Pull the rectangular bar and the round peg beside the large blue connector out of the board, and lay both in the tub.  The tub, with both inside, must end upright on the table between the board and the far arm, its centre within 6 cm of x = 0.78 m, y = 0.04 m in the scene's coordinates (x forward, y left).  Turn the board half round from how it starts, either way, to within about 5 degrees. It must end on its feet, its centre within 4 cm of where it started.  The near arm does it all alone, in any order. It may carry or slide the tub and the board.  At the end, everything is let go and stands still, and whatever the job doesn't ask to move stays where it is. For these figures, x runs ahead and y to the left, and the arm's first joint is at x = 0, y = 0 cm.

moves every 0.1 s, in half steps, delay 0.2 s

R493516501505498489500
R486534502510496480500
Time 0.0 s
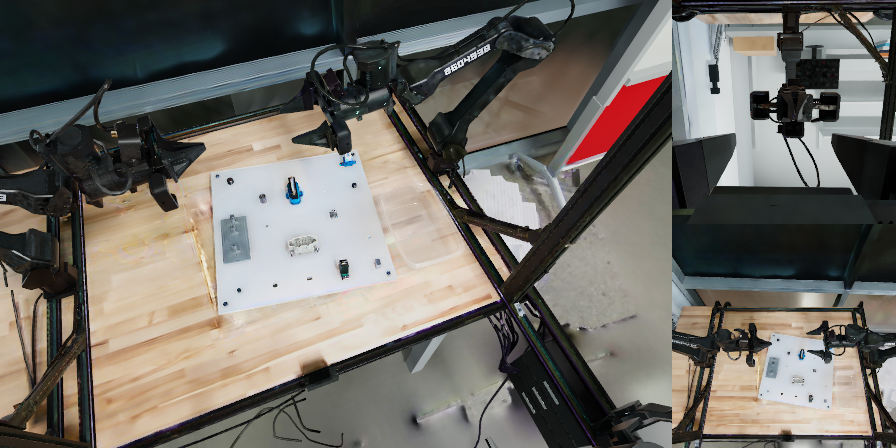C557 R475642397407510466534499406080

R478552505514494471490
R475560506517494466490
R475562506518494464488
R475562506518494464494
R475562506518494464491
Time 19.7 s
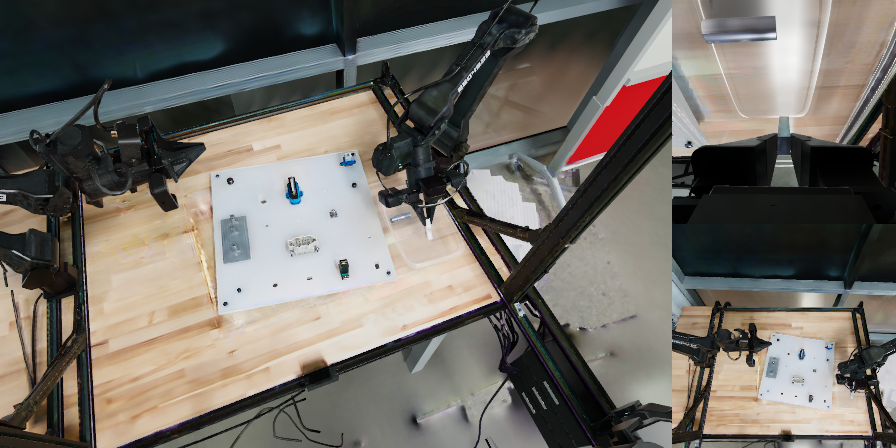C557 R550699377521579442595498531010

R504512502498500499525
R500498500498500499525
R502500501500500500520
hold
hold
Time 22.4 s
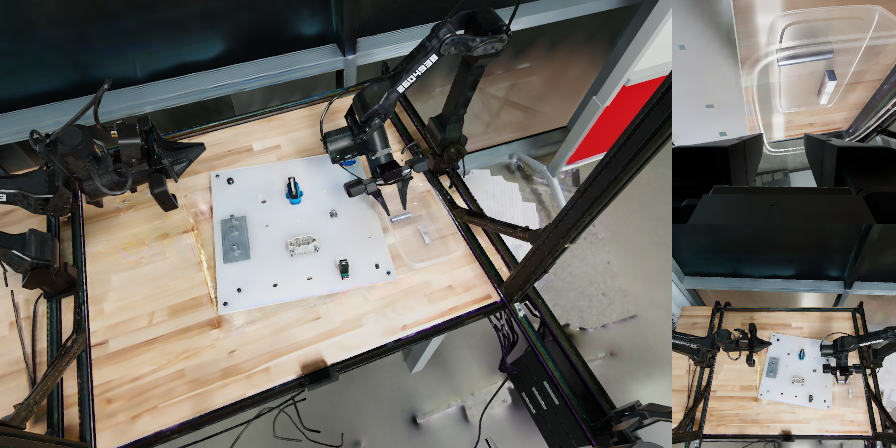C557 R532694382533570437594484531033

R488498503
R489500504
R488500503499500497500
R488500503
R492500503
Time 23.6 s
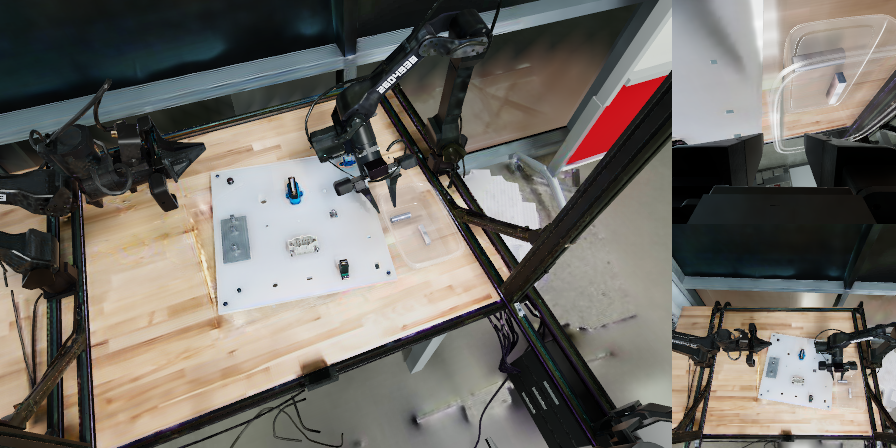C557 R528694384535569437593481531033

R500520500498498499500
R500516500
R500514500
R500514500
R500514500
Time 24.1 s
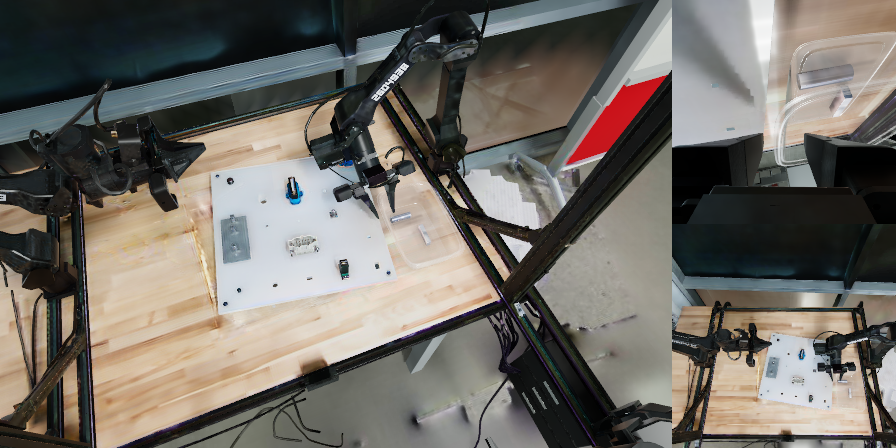C557 R527699383536568437593481532033

R500512500
R500512500
R500510500
R500504500501502498467
R500500500500502500467
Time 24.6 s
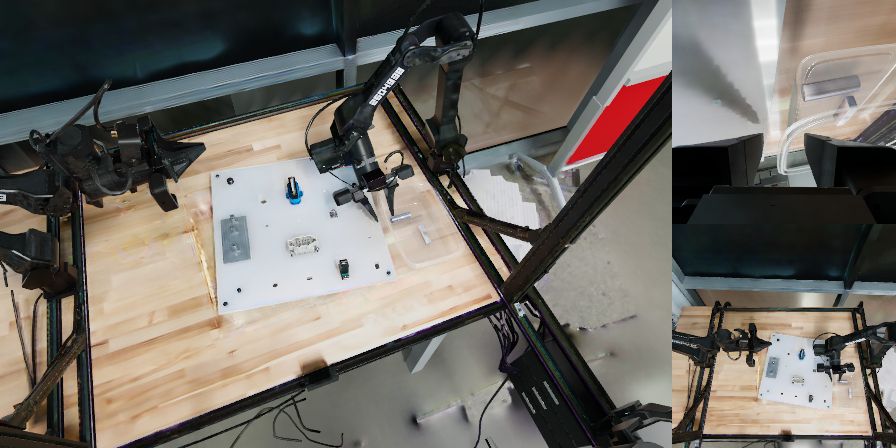C557 R527703383536568437593481533033

R502500501500500500479
R500500500500500500490
R500500500500500500491
R500500500500500500491
hold
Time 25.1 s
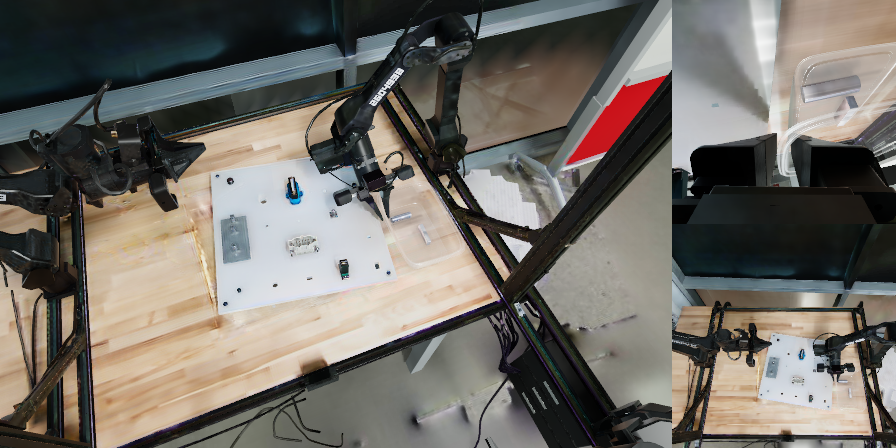C557 R528703383536568436593480531010

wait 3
R504486502502504492491
R509470504504510482491
R510456503506518474491
R506450501507522472492
R495450496503526475492
R486452493500528478493
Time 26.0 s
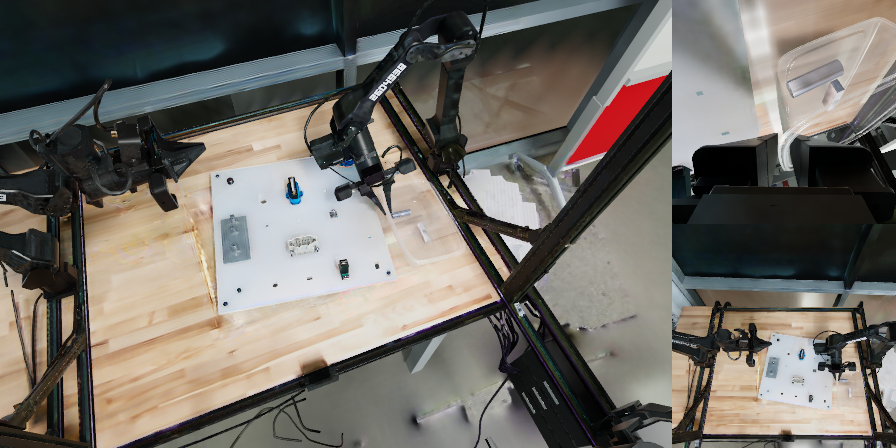C557 R529697384539566436592468523008

R478454491498530481494
R474456489498532481494
R472458489497534483494
R470458488496534485494
R470458488496534485494
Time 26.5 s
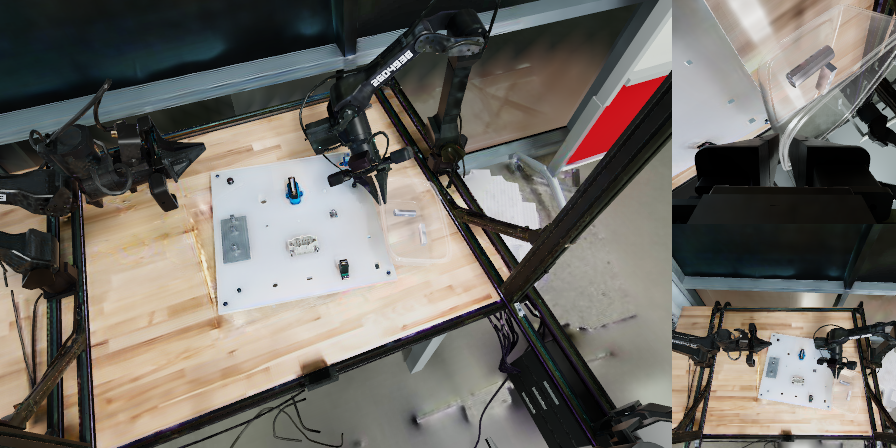C557 R524686382533559427588452500007

R469458487496532485495
R474466489496526489495
R481474493497520492495
R491486496500510496495
R496494498
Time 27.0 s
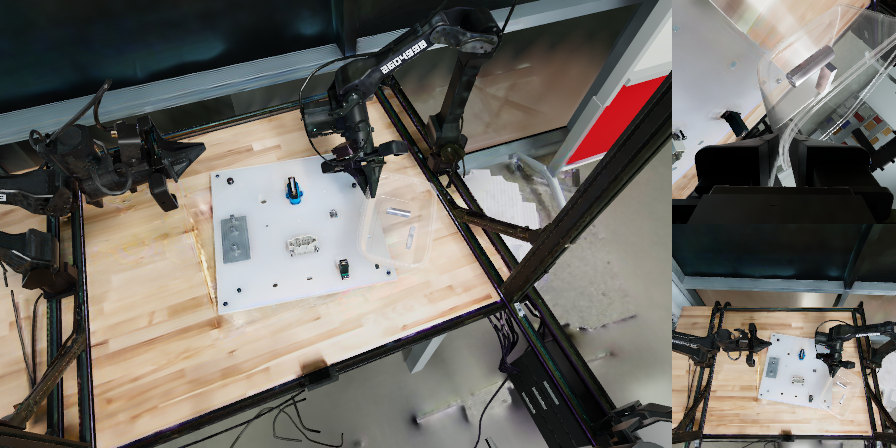C557 R517676379518555418578441478007

hold
hold
hold
R487498496497510501495
R473496491497518501495
R458496486497528501495
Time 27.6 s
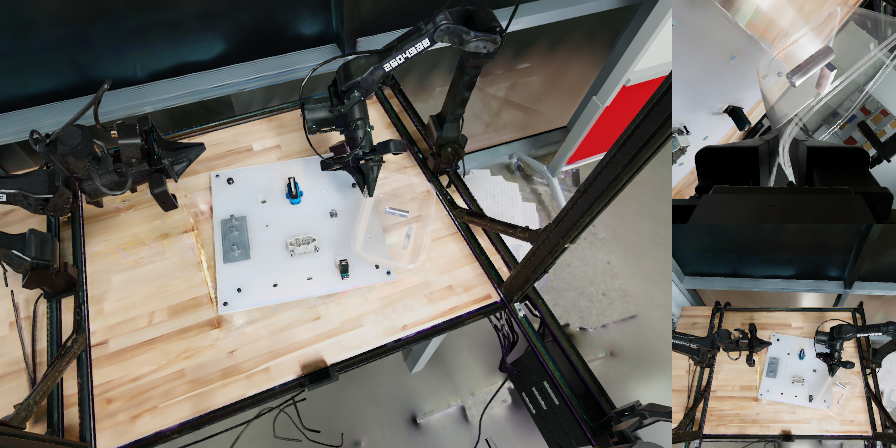C557 R516676379517555418577441476007

R449494482495534502495
R443494479495538502495
R443494481495540502495
R443494481497540501495
R443494481495540502495
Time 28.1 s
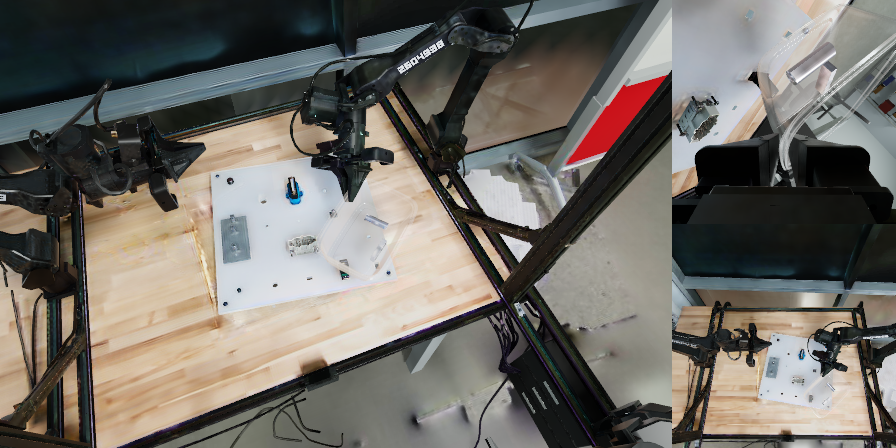C557 R504675375493553415569441458006

R443494481495538502495
R442494483495538502495
R443494481496538503495
R443496481497540501495
R442496483496540500495
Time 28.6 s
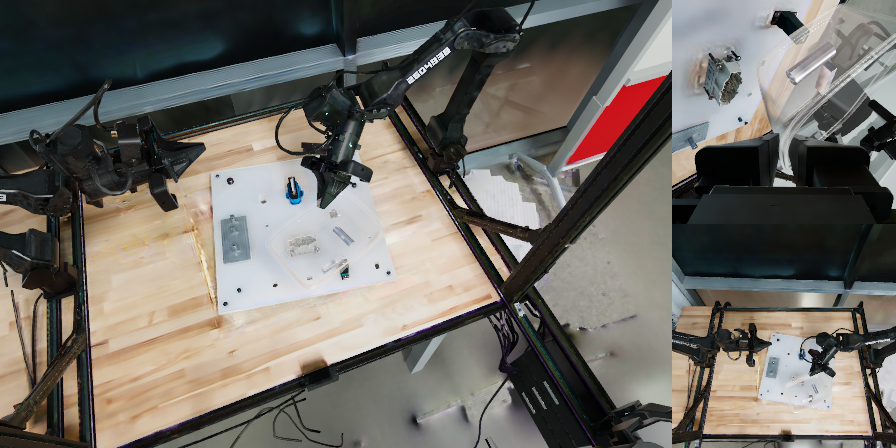C557 R489674371464550421552441439006

R442494483495540502495
R440492482494540504495
R437492483496540505495
R433494478496536503495
R428496478498534504495
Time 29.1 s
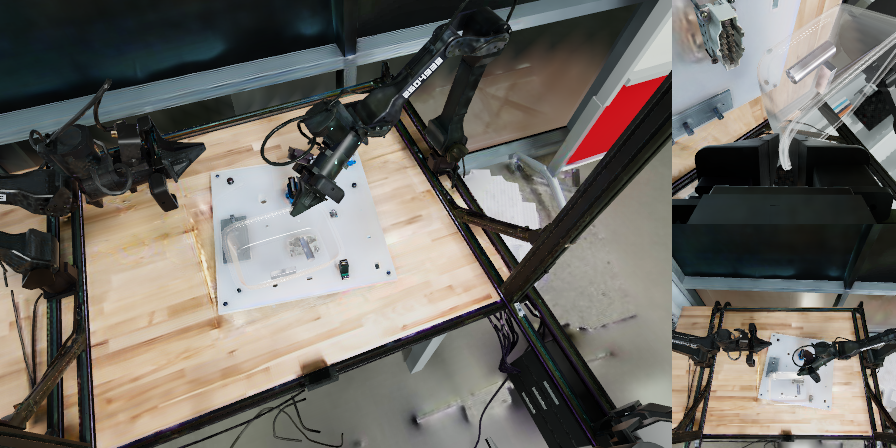C557 R475673366438548437530440425006

R446498483498524504495
R447500485498520504495
R437504478500516504495
R427502476499518506495
R456502485500512504495
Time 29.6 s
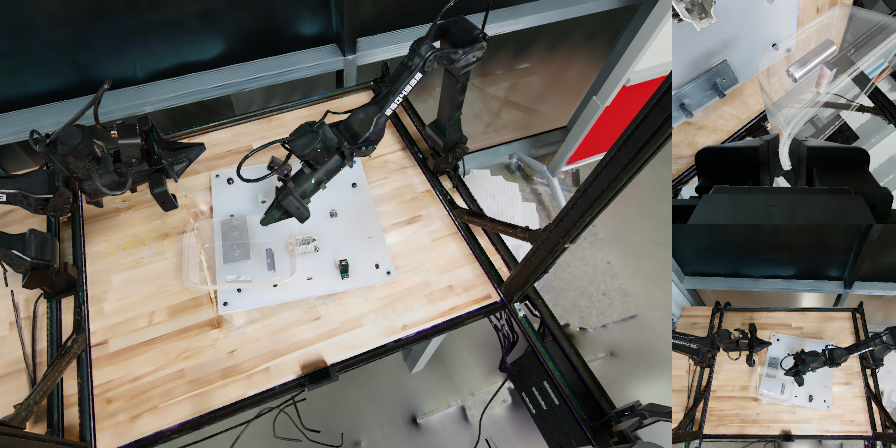C557 R460674361425546453514441421006

R456504485500510504495
R441504480501512507495
R430502475501514507495
R456500485500510504495
R456502485500508504495
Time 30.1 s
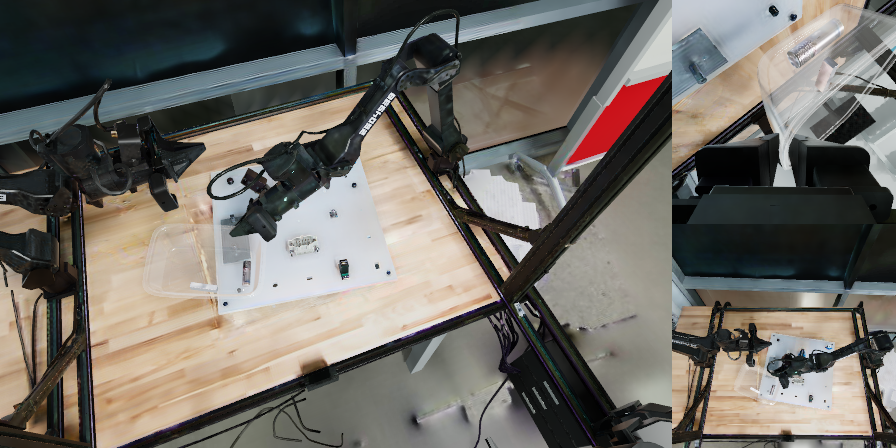C557 R443676356417542463507443418006

R443504481500512504495
R429504476501514507495
R456500485500510504495
R456506485503510504495
R442514483508512502495
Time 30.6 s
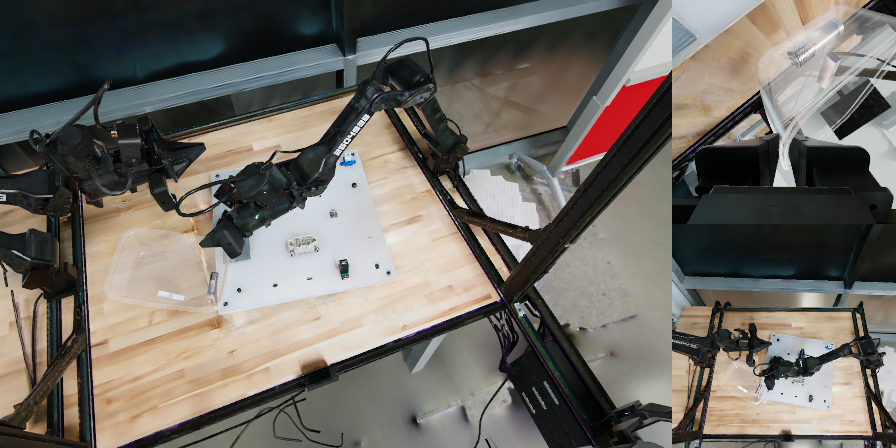C557 R431678352413539471502444417006

R437514483510514503495
R445524489519514498495
R449536491529514496495
R459544498535514493495
R467544504536512491495
